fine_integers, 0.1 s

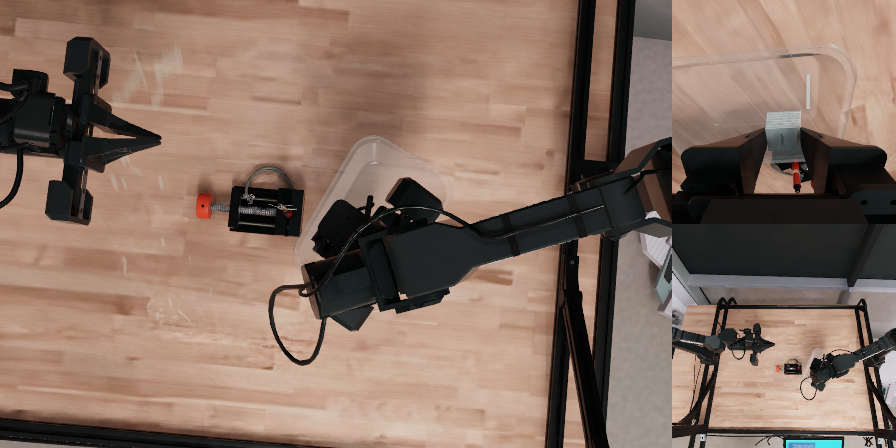R 306 92 90, 22 -12 -97, 50 87 0, 30. Camera 336 136 1054, 1 -7 -100, -100 -10 0
30573,9167,9038,7471,27976,-887,2976

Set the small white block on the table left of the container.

31402,12153,10626,7144,28092,-909,0
